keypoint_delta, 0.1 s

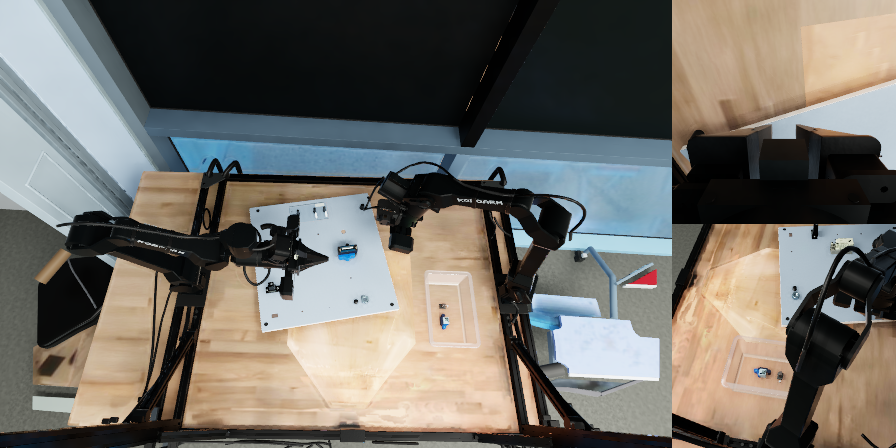R 195 961 454, -22 98 3, -16 -1 -99, 20. Camera 1057, 3 90 44, 100 -3 0

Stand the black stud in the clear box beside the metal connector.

R476498527507501497507502506
